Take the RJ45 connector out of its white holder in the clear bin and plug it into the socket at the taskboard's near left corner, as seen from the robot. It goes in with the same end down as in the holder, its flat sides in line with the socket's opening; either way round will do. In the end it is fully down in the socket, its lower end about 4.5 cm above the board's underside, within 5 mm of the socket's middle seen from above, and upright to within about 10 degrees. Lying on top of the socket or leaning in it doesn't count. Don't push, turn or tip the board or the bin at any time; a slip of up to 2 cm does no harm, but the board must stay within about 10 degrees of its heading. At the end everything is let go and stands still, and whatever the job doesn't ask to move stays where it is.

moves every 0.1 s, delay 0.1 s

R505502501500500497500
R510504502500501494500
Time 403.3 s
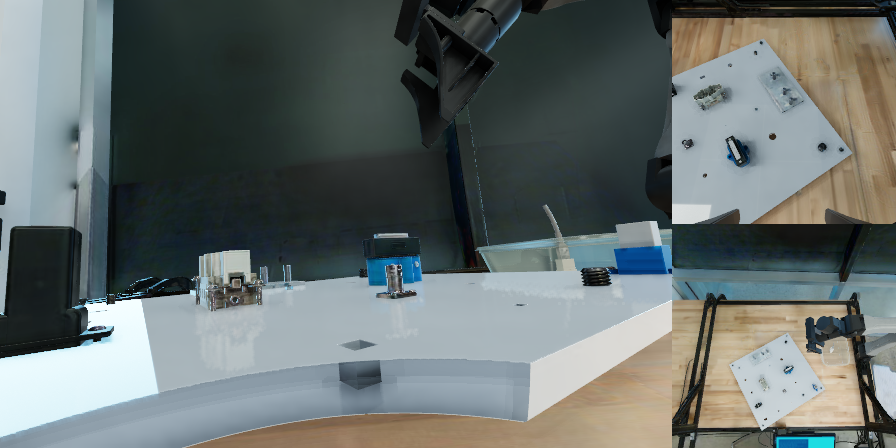C492 R535459344430571500501500600073

R521508504500501488494
R533515506499502481494
R544523508499502474491
R551528510499503469500
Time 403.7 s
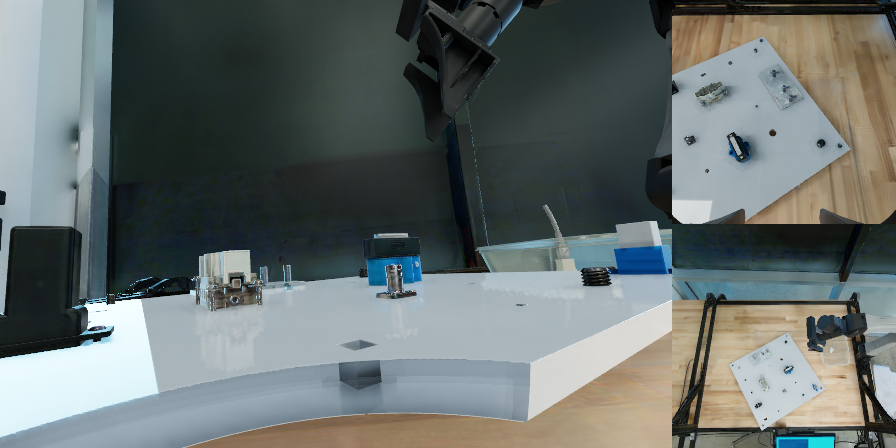C492 R537458344432574500501500600065

R555531511499503466490
R556533510499502464500
R556532509498502464491
R554530508498501464500
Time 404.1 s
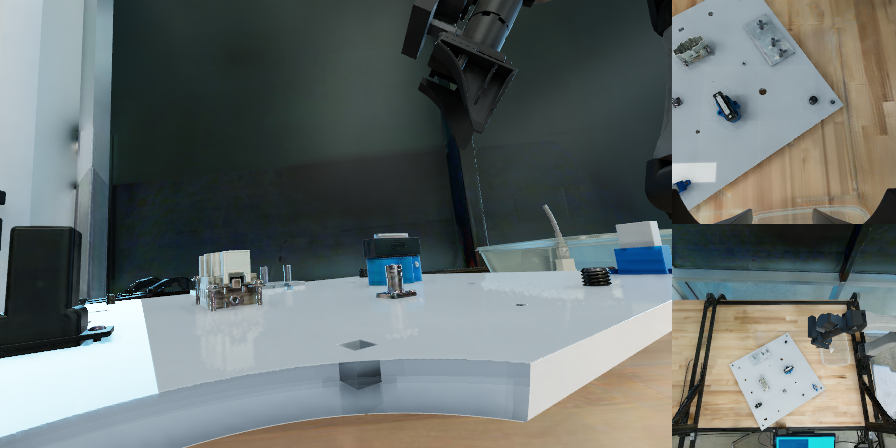C492 R549462347450587502505500600052

R551525507498501465491
R548523506498501465500
R549522506498501467492
R550522507498501471500
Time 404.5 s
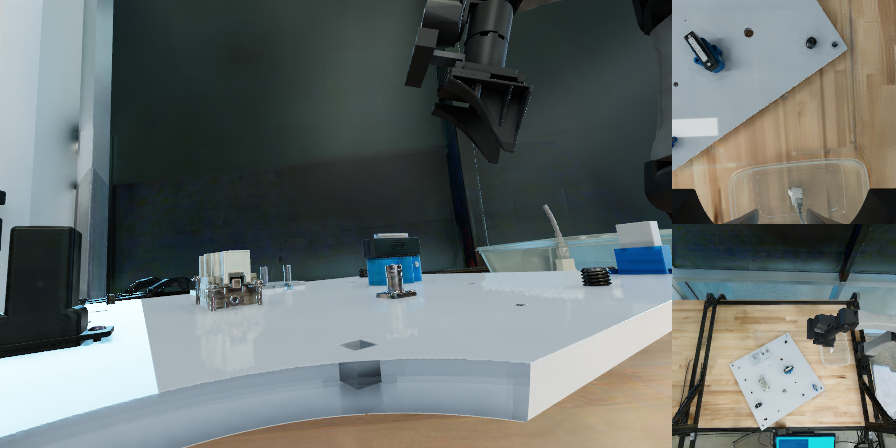C492 R559467349475597502507500600041

R543517506498501477500
R541519505498501480500
R538519504499500484500
R536518503499500486500
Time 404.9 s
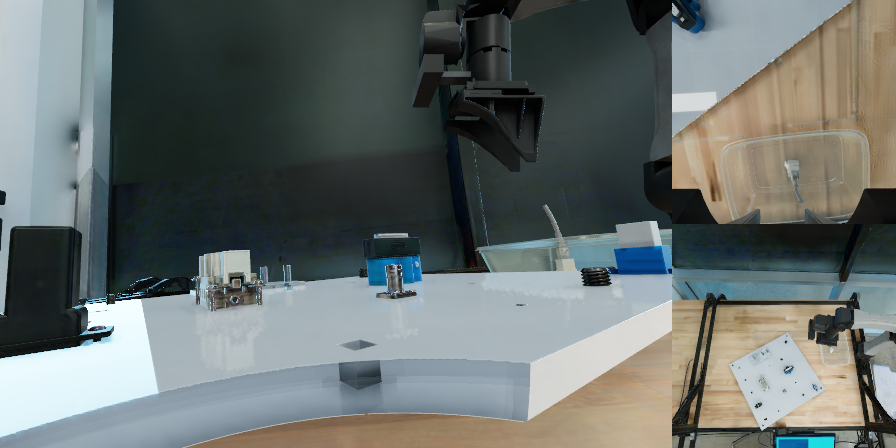C492 R567471351489599501509500600038

R533515503499499488500
R529510504499499491500
R525509503500500491500
R524509503499500491500
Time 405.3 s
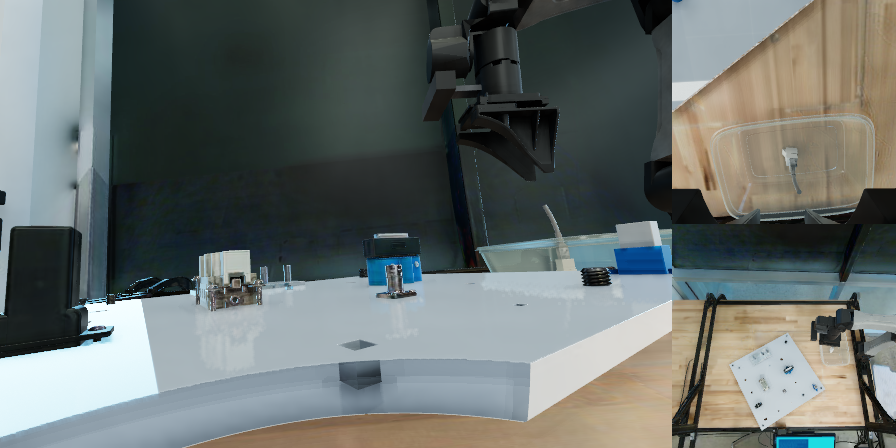C492 R572474352493600500509500600038

R523510502499500491500
R524511503499500491500
R524511502500500491500
R521509502500500492500
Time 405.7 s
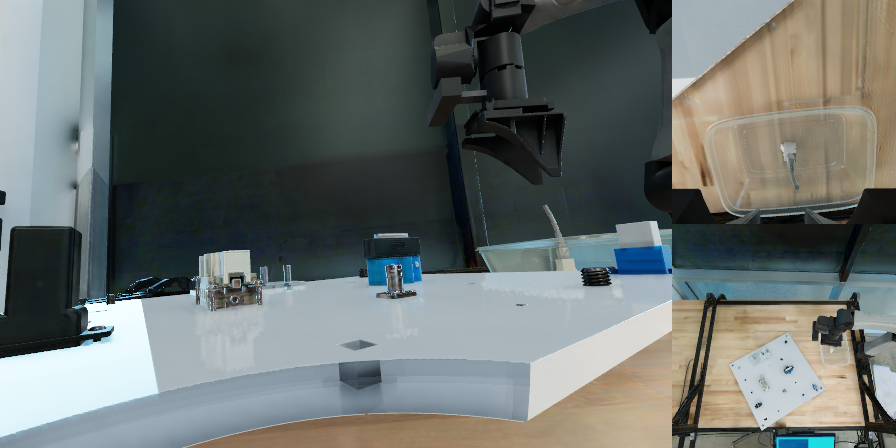C492 R574475352496600500509500600038

R517507502500500493500
R515506502500499493500
R515506502500500493500
R515506502500500493500
R515506502500500493500
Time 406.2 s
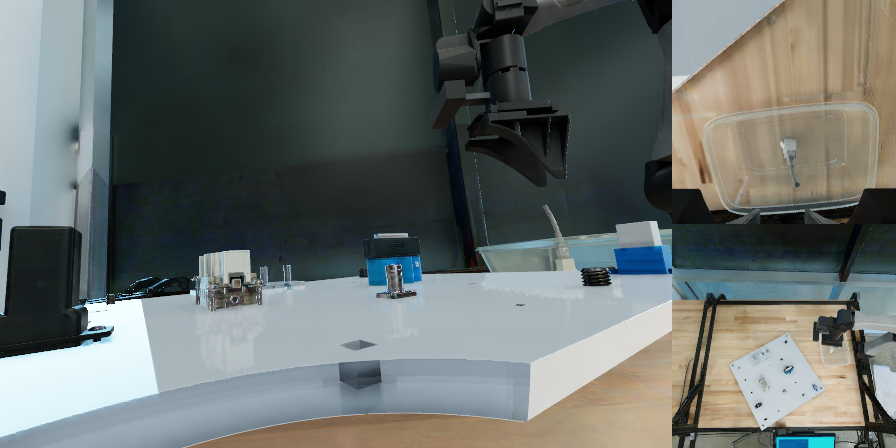C492 R576476352497600500509500600038

R513505502500500494500
R510502501500500495500
R507501501500500497500
R504500500
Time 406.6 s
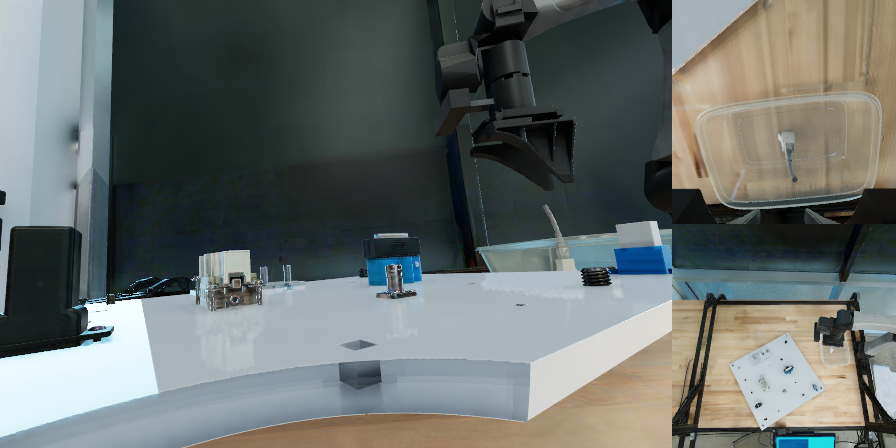C492 R578477352501600500509500600038

R502500500
hold
hold
R497508502500502503500
R495515504501504506500
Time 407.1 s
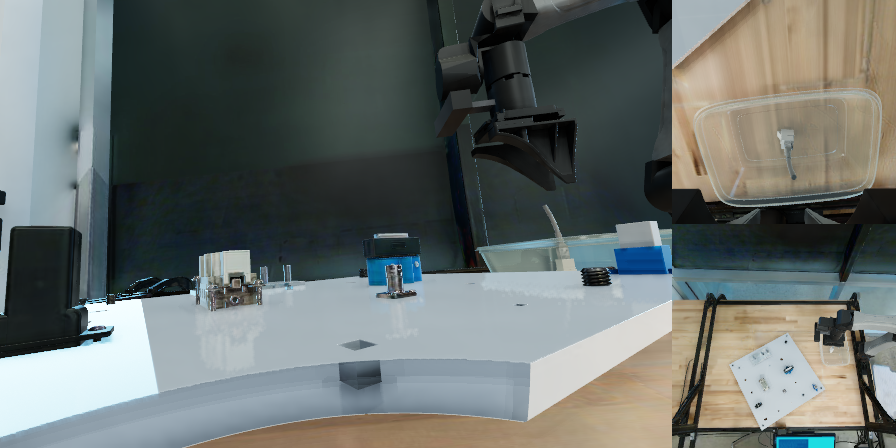C492 R579478353502600500509500600038

R493527505501505509495
R485532506502505512495
R479531507502505514500
R476527506502504513496
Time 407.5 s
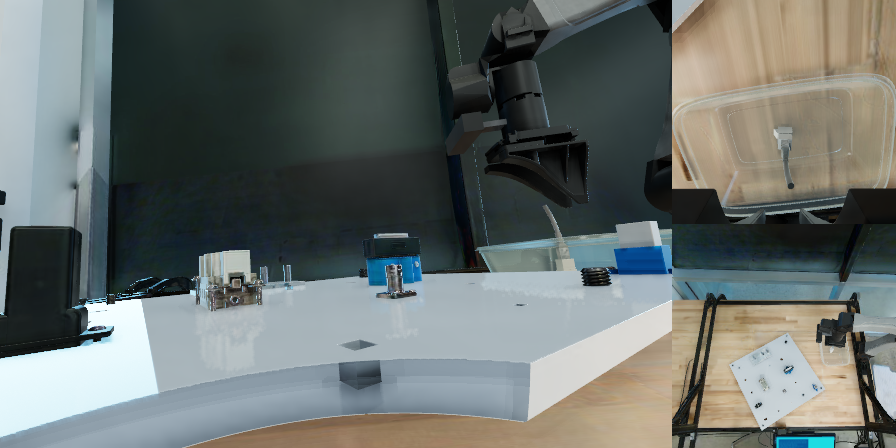C492 R583486353503600500513500599031

R475522505502503512495
R477518503501502510500
R479515502501502509505
R482513502500502508500
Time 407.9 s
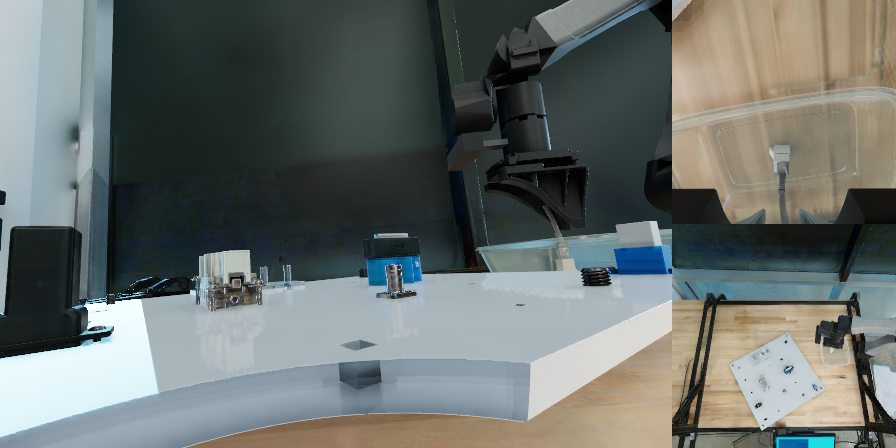C492 R581492354498600501514499599029

R484510501500502507500
R485510501500502506500
R485510500500502505500
R486511500500502505500
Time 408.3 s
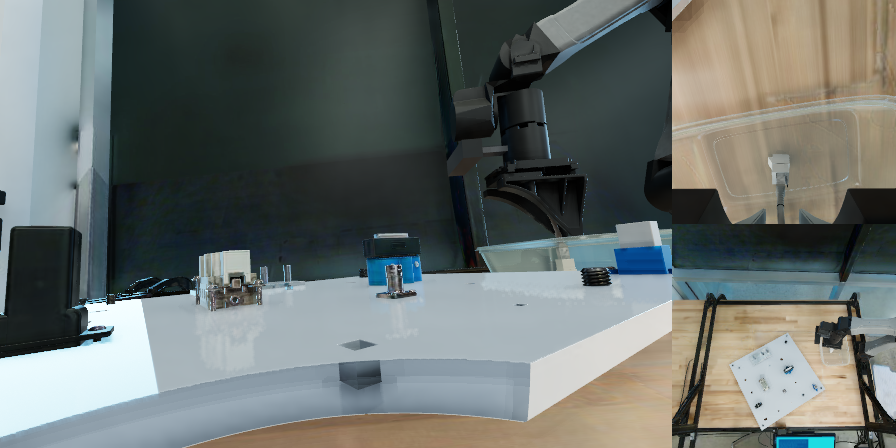C492 R580495354496600501514499599028

R487511500500502504500
R488509500499502504500
R488507500499502504500
R488505500499502504500
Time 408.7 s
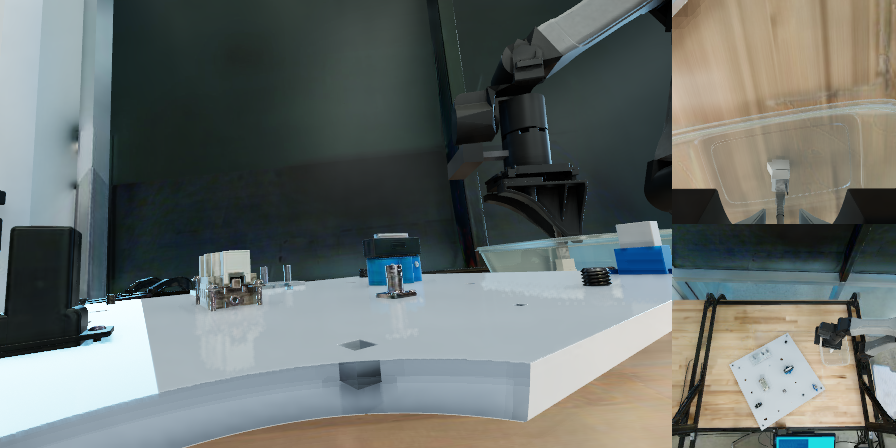C492 R580497355495600502514499599028

R488505499499501503500
R489505499499501503500
R489504499499501503500
R491504499499501503500
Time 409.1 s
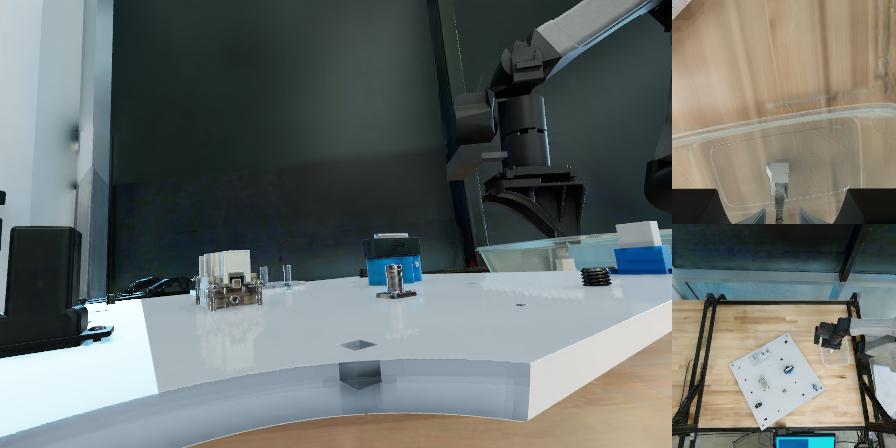C492 R579497355494600502514499599028

R493502499
R496502499
R499501498
R500500498
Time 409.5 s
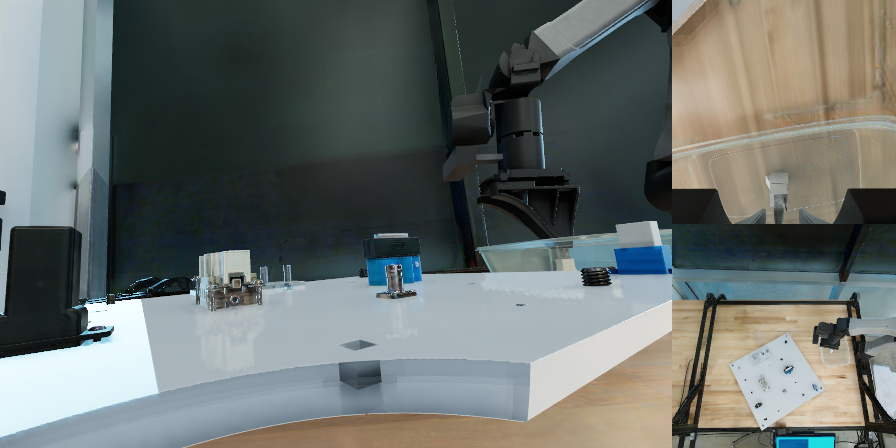C492 R577498355492600502515499599028

R501500498
R501500498
hold
hold
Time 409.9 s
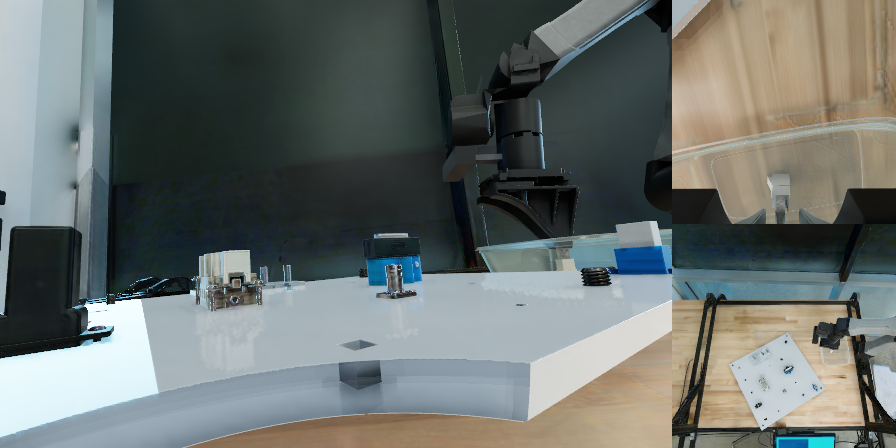C492 R577498355491600502516500599028

R501500499500499499491
R501500498500499499491
R501500498500499499479
R501500499500499499483
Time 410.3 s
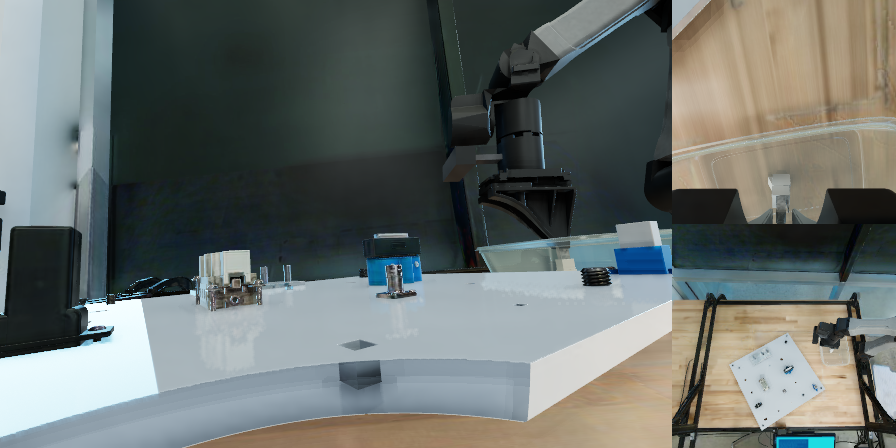C492 R577498355491600502516500599013

R501500499500499499492
R501500499501499499494
R501499499501499499494
R501499500501500499494
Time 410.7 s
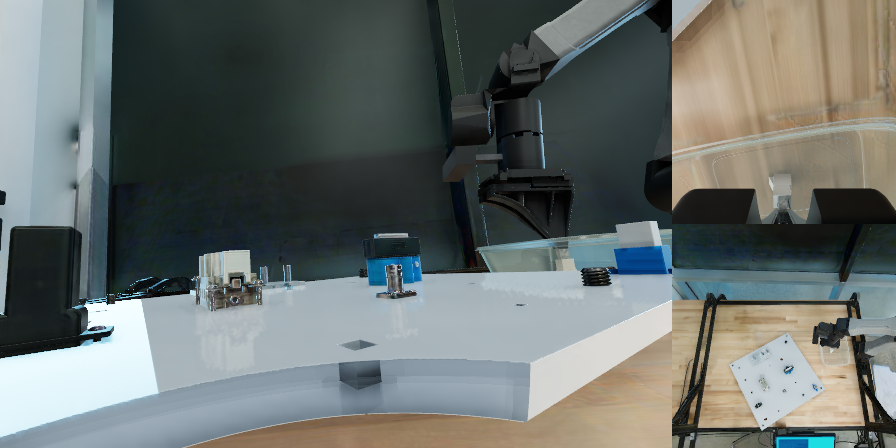C492 R577498355491600501515500599007

R502499500500500500494
R502498500501500501494
R502497500
R502496500501500502494
R502495500501500503494
R502494500501500504494
R502492500502500506494
R502491500502500506494
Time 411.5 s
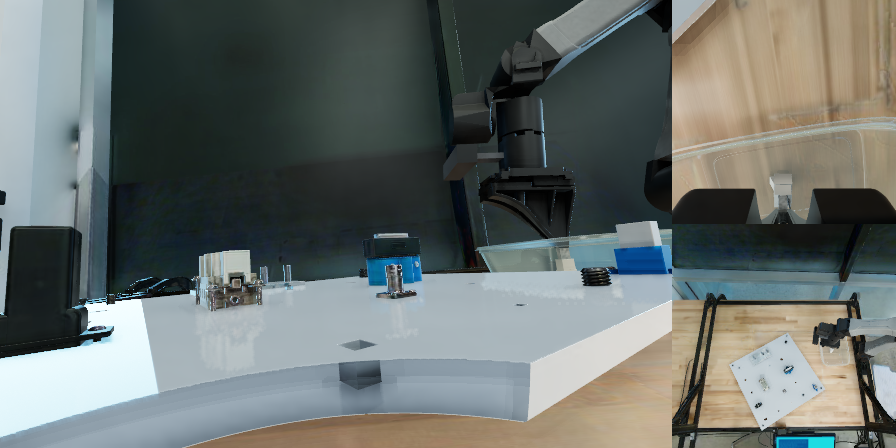C492 R577498354490600502515500599007

R503490500502500507494
R503490500502500508494
R503492500502500506494
R502495501501500504494
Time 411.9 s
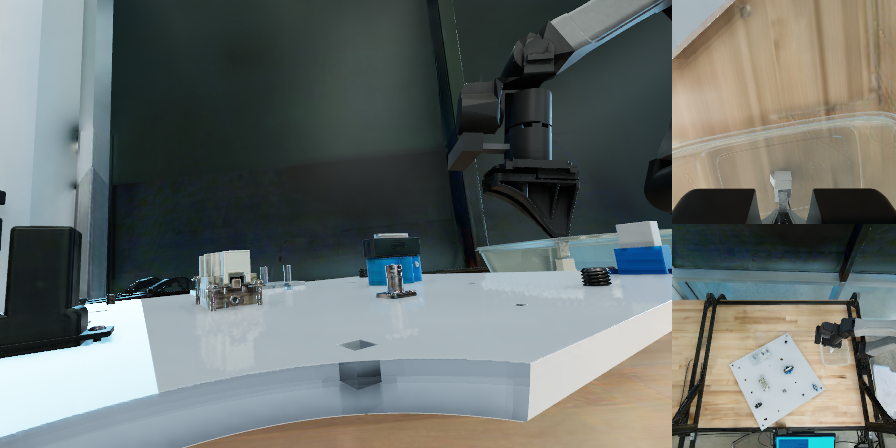C492 R577496354484599503515499599007

R502497501
R502497501
R502498501
R502497501
R502498500
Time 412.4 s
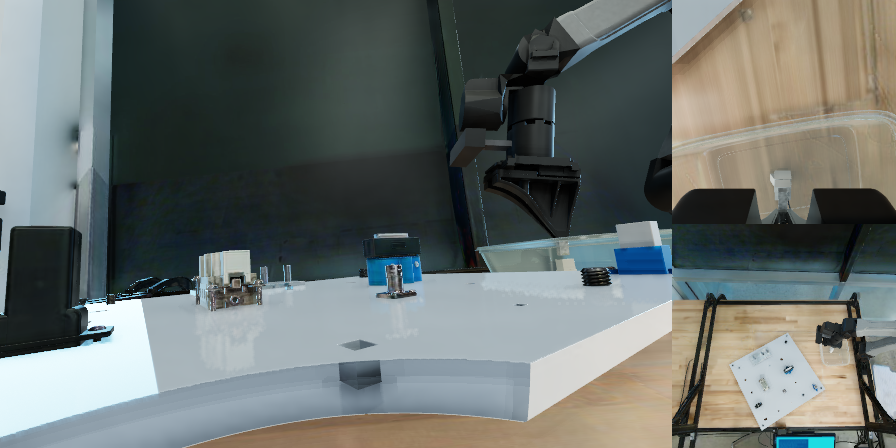C492 R577495354483598504515499599007

R502498500
R502499500
hold
hold
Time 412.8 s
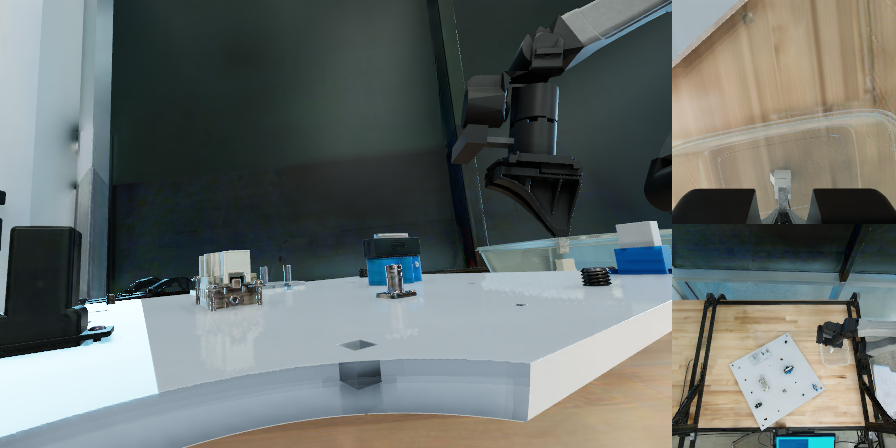C492 R577495354481598504515499599007

hold
hold
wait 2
R500492500
R500483500499498501494
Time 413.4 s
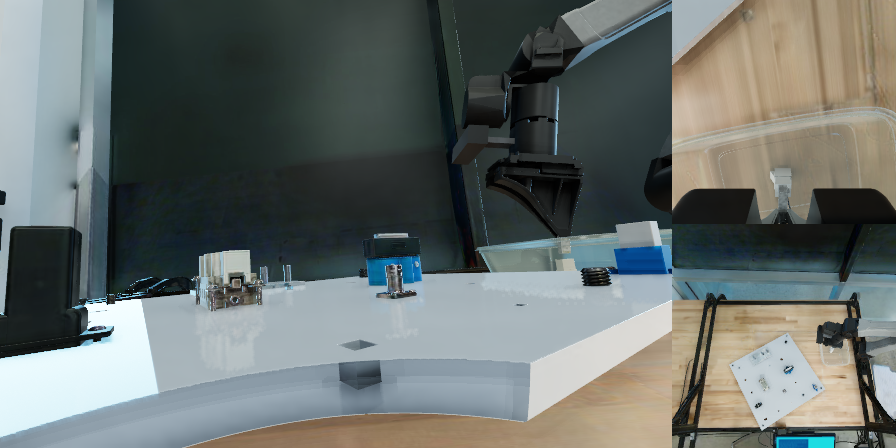C492 R578495354482598504515499599007

R497468497498496502494
R491454494496494504494
R484456484493490505494
R483467474491486504494
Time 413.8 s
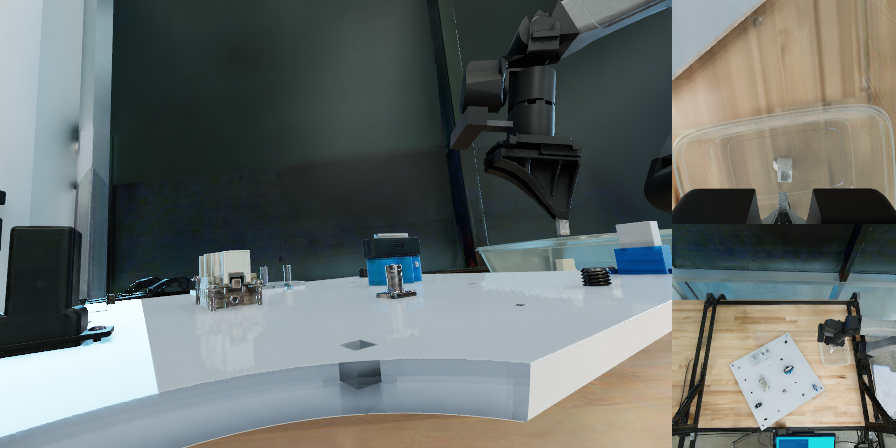C492 R577487354481598502512501599007

R483483463489483502494
R480492456488483501494
R478495459489485501494
R474494459489487503494
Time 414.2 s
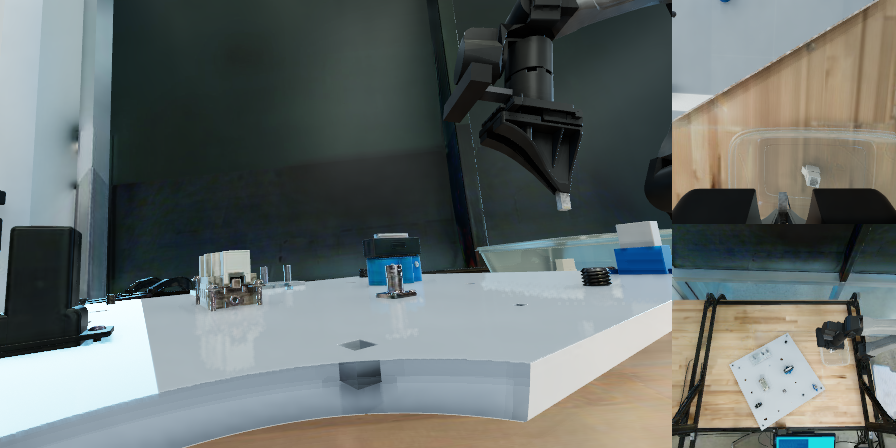C492 R573481344479597490495509599007

R469493459489488505494
R467493460489489506494
R463493458488489507494
R460492456488489508494
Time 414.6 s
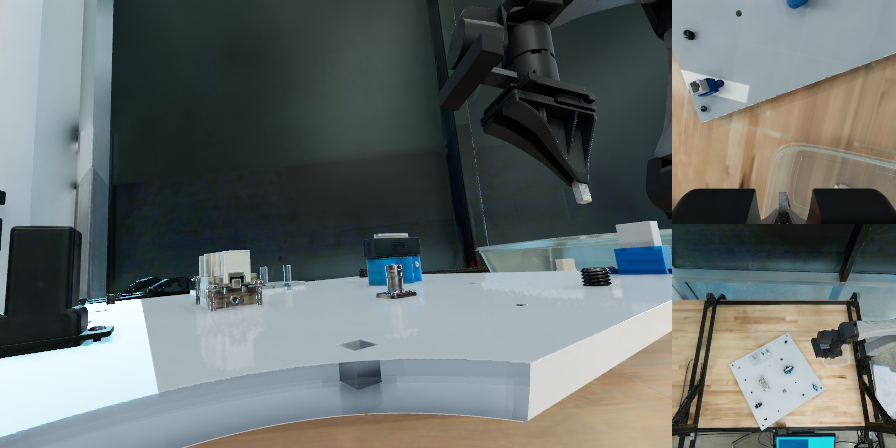C492 R569481333483596478480518596007

R460492457488490508494
R459492455488489509494
R460493454487489509494
R462493456488489508494
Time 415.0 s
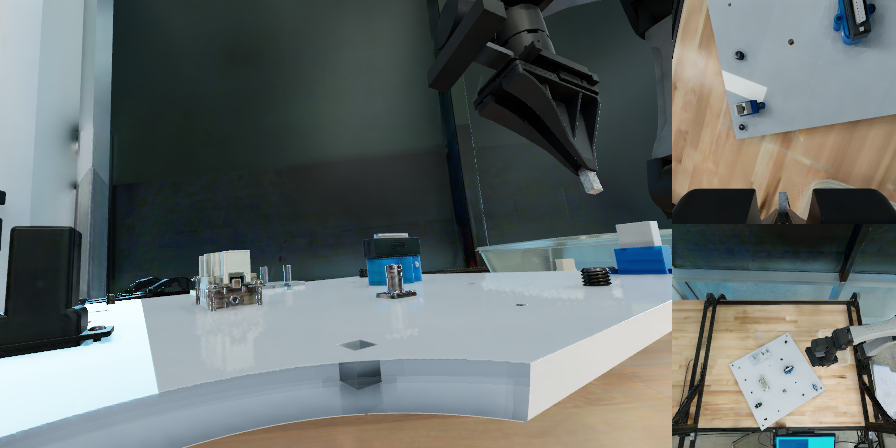C492 R562480322484593467467526591007

R464495459487487508494
R467496462486486509494
R473496472489489508494
R476500474492492508494
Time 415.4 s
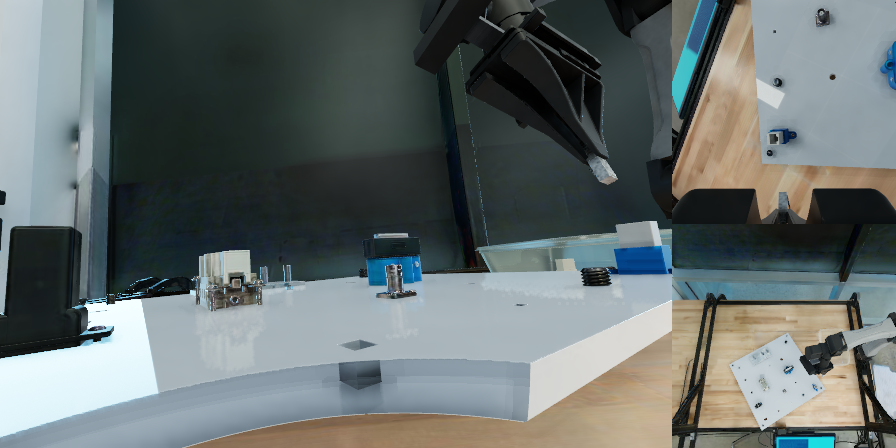C492 R557481312487589456457534583007

R477502475494494507494
R476504475495496507494
R477505478496497506494
R478504481497499505494
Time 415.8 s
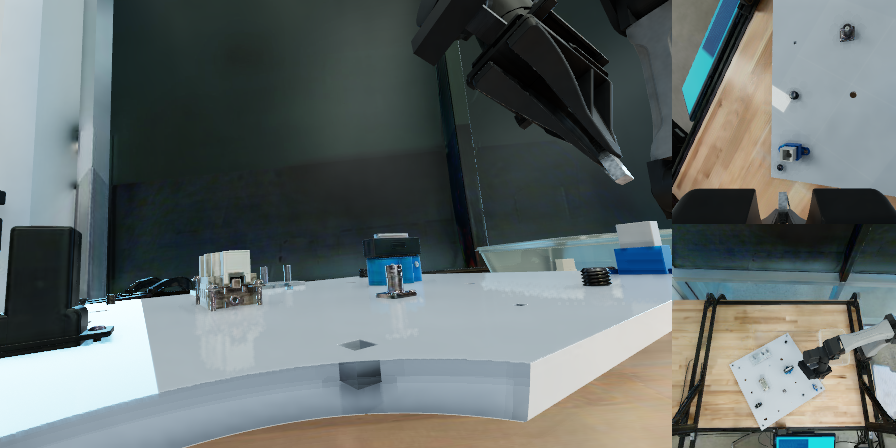C492 R555482308487587452451536579007

R481502484497500504494
R483503485497500504494
R484504486497500504494
R484506486497500504494
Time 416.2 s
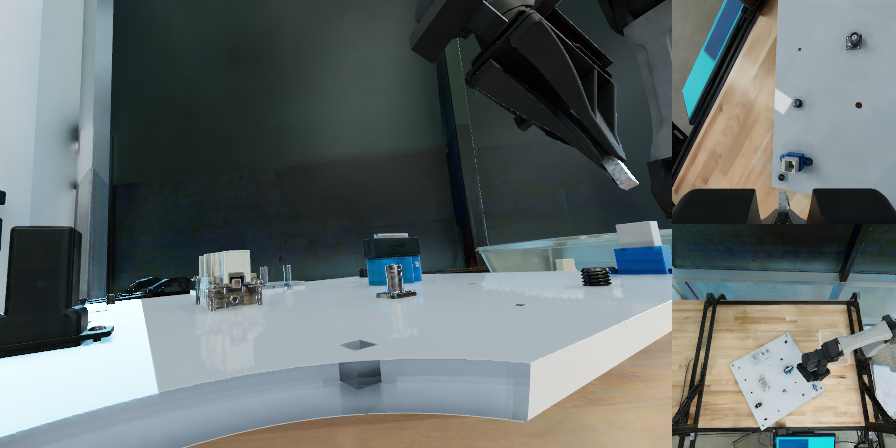C492 R553483305487587452449536578007

R486509486497500503494
R488509488497500502494
R490508489
R491507490
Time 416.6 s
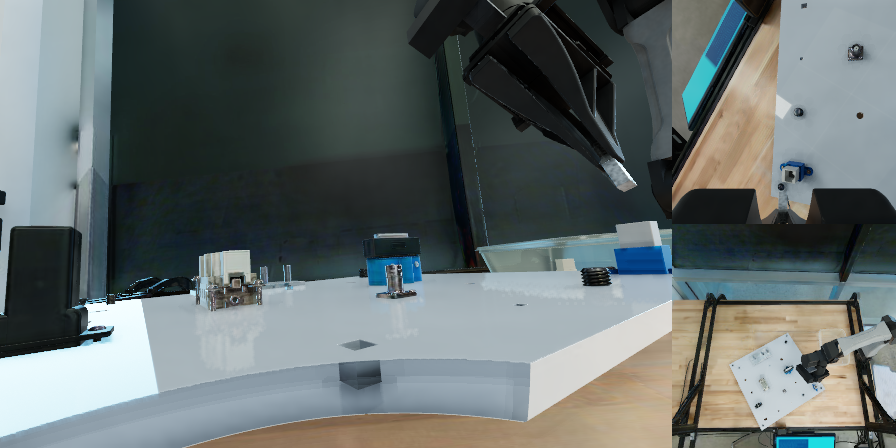C492 R551484304485586451448535578007

R492506491
R492506491
R493506491
R494505492
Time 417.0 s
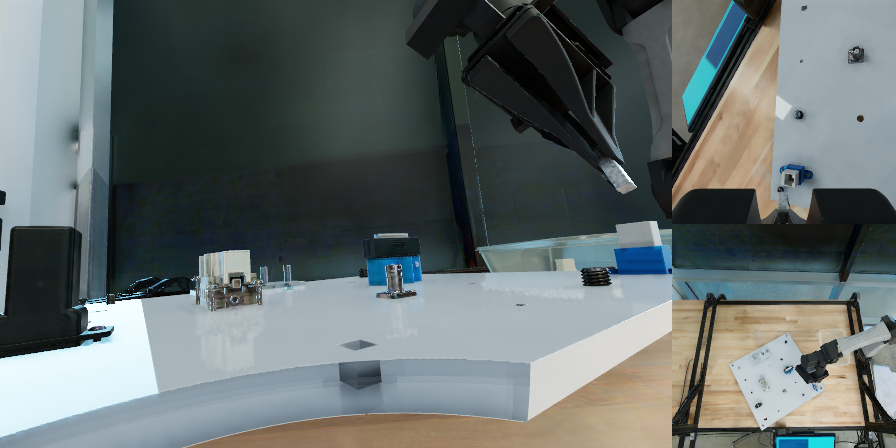C492 R551485303485585450448536577007

R496503495
R497500498
R499500499
hold
